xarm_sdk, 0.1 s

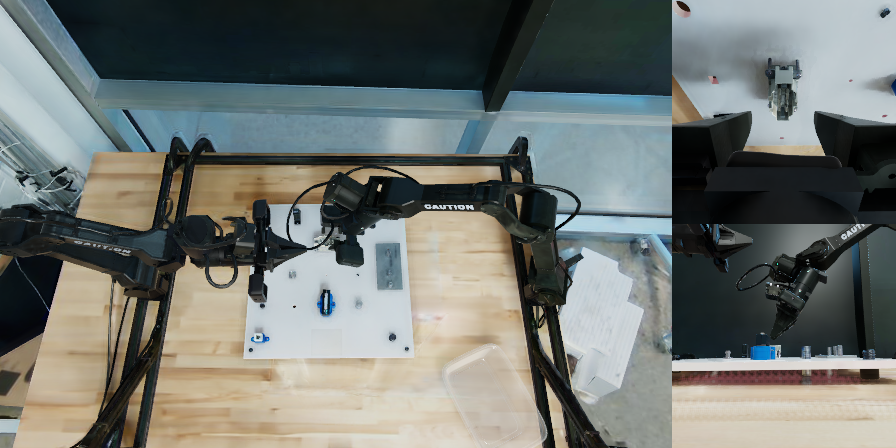R 486 -117 90, 52 2 -86, -3 100 1, 55. Camera 467 283 1053, 1 -41 -91, -100 0 -1
arm.set_servo_cartesian([485.9, -116.8, 90.3, 179.6, 31.2, -178.7])
arm.set_gripper_position(583)

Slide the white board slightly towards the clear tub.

arm.set_servo_cartesian([488.8, -117.5, 84.4, 179.3, 31.4, -179.2])
arm.set_gripper_position(581)
